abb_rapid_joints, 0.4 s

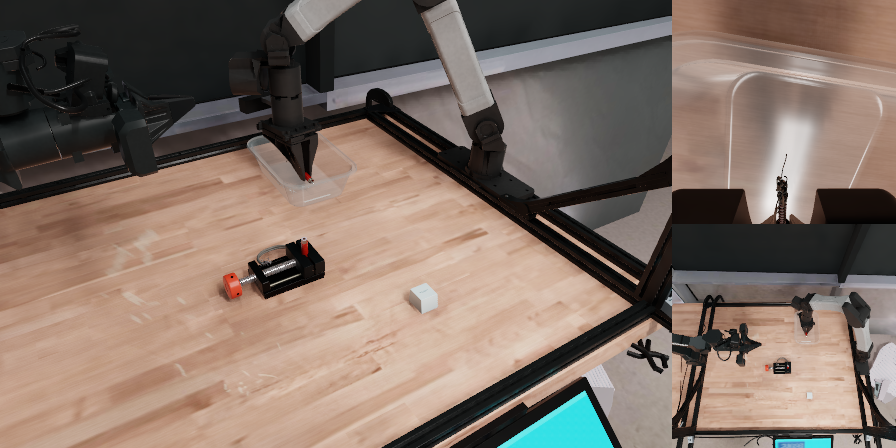R joints -35 119 83 -57 -5 47, 305 -153 32, 1 10 -99, -99 -14 -2, 9. Camera 694 614 541, -41 -69 -59, -86 50 1
MoveAbsJ [-34.5,118.6,82.5,-56.8,-5.0,47.0], vmax, fine, tool0;
g_MoveTo 9.1;

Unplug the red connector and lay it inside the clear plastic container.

MoveAbsJ [-34.8,120.1,81.3,-56.6,-5.5,47.3], vmax, fine, tool0;
g_MoveTo 0.0;
